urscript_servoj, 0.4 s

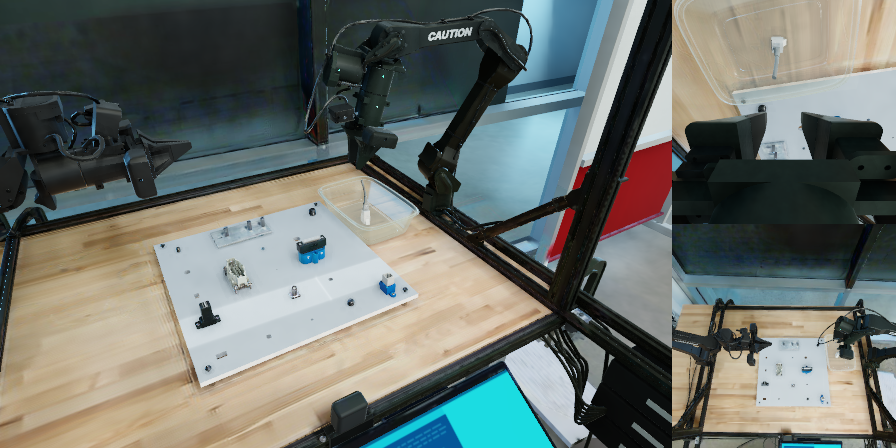R joints -16 62 58 -71 -4 -8, 200 -47 164, 26 -1 -97, 14 99 3, 35. Camera 633 670 536, -40 -75 -53, -88 47 0
servoj([-0.2828, 1.0816, 1.0054, -1.2366, -0.0642, -0.1348])
rq_move(144)

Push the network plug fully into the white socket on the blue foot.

servoj([-0.2867, 1.1366, 0.9912, -1.2923, -0.0311, -0.1405])
rq_move(147)
